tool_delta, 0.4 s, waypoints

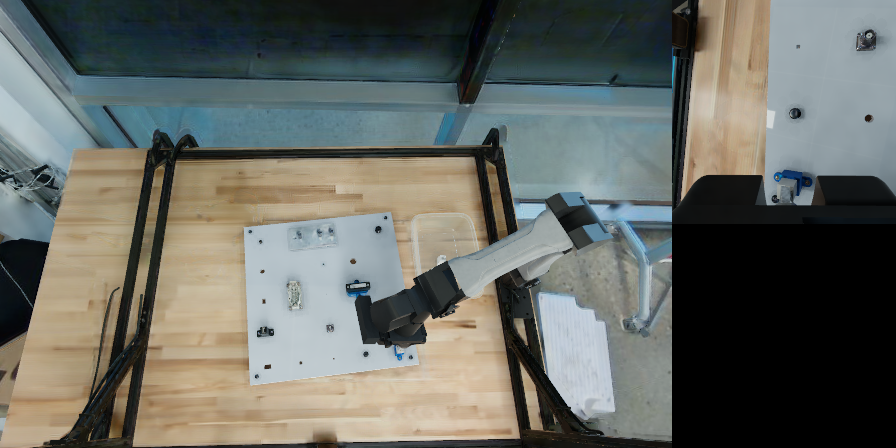R 164 974 135, -26 91 -31, -15 28 95, 7. Camera 1060, 1 92 39, 100 -1 0

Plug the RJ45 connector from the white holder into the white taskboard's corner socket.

R501500508481486499493
